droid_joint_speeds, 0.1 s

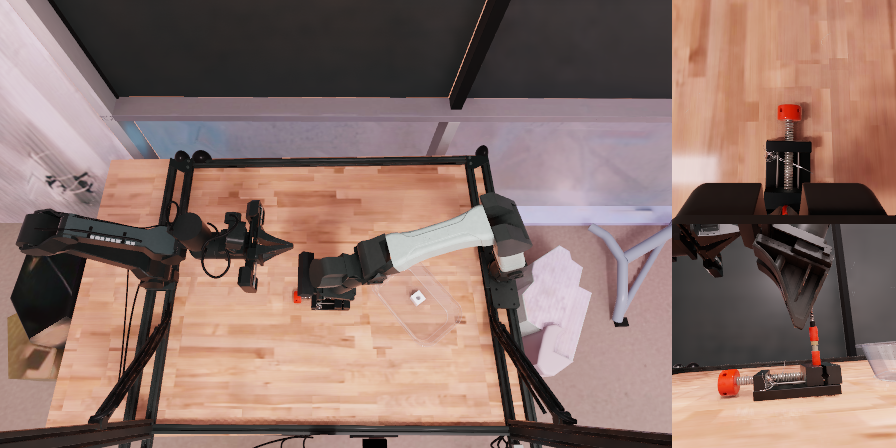R joints 10 114 92 -41 5 9, 442 72 94, 45 0 -89, 0 -100 0, 3. Camera 461 319 1074, -2 -40 -92, -100 1 2

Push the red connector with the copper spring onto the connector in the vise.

[0.00, -0.02, -0.13, 0.15, -0.01, 0.00, 1.00]
